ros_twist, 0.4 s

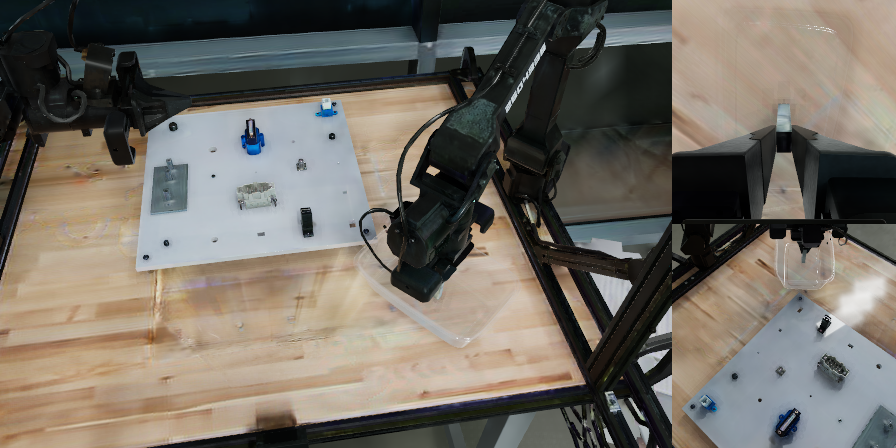R 208 191 54, -1 -1 -100, 72 69 -2, 10. Camera 431 701 759, -9 -67 -74, -99 14 0

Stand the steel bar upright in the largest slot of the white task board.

twist: {linear: {x: 0.049, y: -0.083, z: 0.173}, angular: {x: 0.20, y: -0.12, z: -0.44}}
gripper: {position: 0.000}
